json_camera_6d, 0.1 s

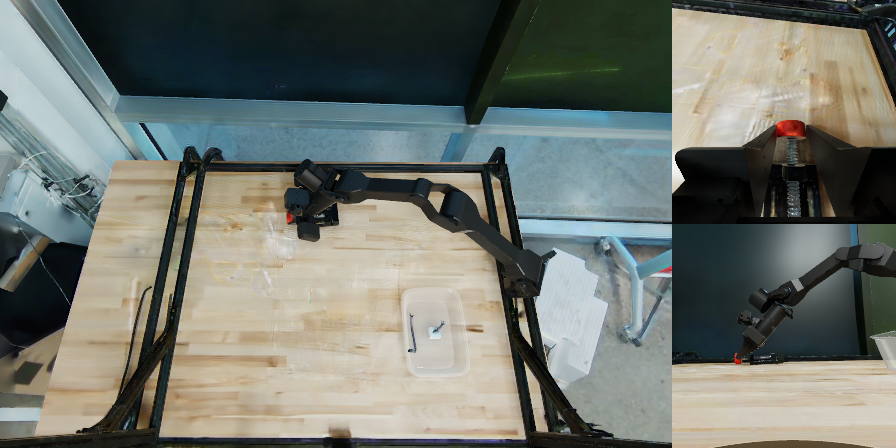R -125 -20 1121, -66 35 66, -9 -91 39, 33. Camera 1034, 0 -43 -90
{"arm": {"position": [-0.125, -0.020, 1.121], "rotation": [-0.743, -0.198, -0.639, -0.094, -0.915, 0.393], "gripper": 0.033}}

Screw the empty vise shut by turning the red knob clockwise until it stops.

{"arm": {"position": [-0.124, -0.019, 1.122], "rotation": [-0.736, -0.099, -0.670, -0.085, -0.968, 0.236], "gripper": 0.028}}
